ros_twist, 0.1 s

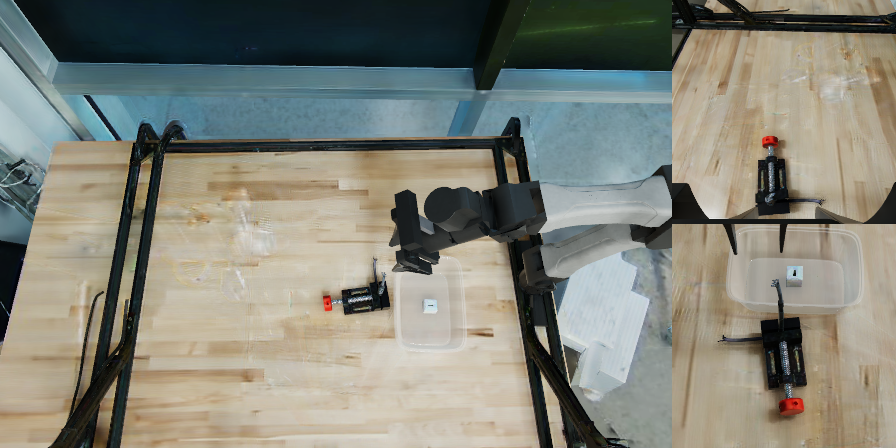R 328 7 211, 76 4 -65, 4 -100 0, 49. Camera 446 316 1076, -1 -40 -92, -100 1 0

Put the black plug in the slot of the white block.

twist: {linear: {x: 0.000, y: 0.020, z: -0.100}, angular: {x: -0.06, y: 0.06, z: 0.08}}
gripper: {position: 0.042}
